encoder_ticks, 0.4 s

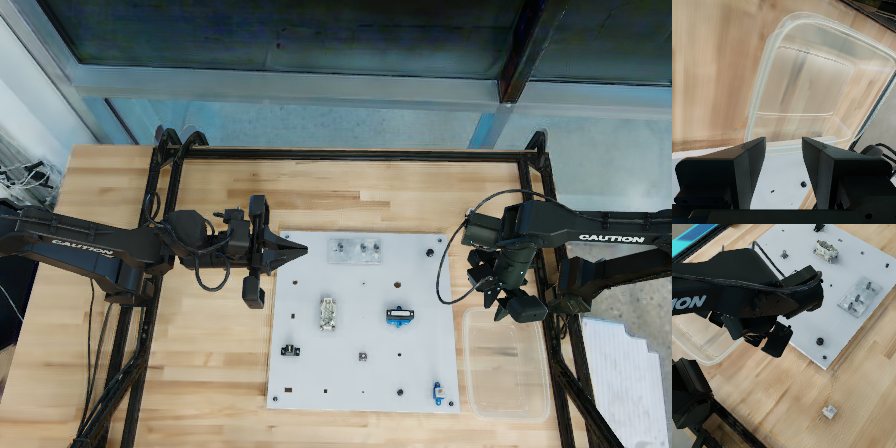R joints -17 67 38 -63 -32 -33, 169 45 99, 11 52 -84, -29 83 48, 32. Camera 481 294 1052, 1 -41 -91, -100 -2 0
1857,2810,2477,1327,1681,1672,32

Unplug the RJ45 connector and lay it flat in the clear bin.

1876,2846,2481,1388,1573,1531,33
